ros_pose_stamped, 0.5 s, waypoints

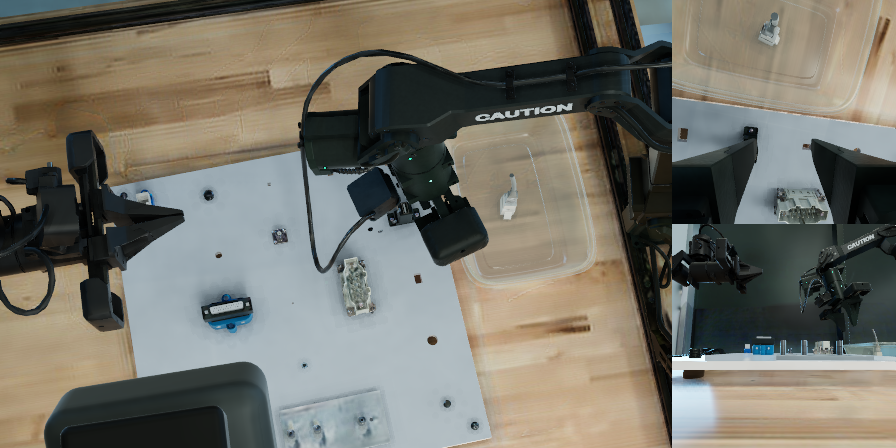R 268 -23 117, -20 16 -97, -23 95 20, 44. Camera 432 325 1271, -4 -29 -96, -99 14 0
pose: {position: {x: 0.2680, y: -0.0229, z: 0.1169}, orientation: {x: 0.125, y: -0.984, z: -0.090, w: 0.089}}
gripper: {position: 0.0444}

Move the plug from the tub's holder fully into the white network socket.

pose: {position: {x: 0.2133, y: -0.0513, z: 0.1112}, orientation: {x: -0.070, y: -0.980, z: -0.013, w: 0.186}}
gripper: {position: 0.0436}
